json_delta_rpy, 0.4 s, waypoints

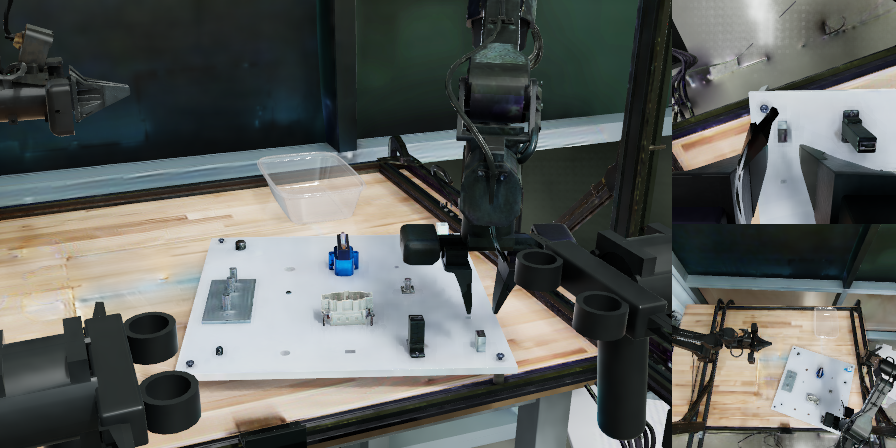R 200 342 89, 0 -1 -100, 95 -32 1, 25. Camera 629 1070 532, -31 -87 -38, -94 33 -1

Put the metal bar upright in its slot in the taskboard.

{"arm": {"position": {"x": 0.5, "y": 0.3, "z": 41.2}, "rotation": {"roll": -0.2, "pitch": 0.2, "yaw": 0.1}}}
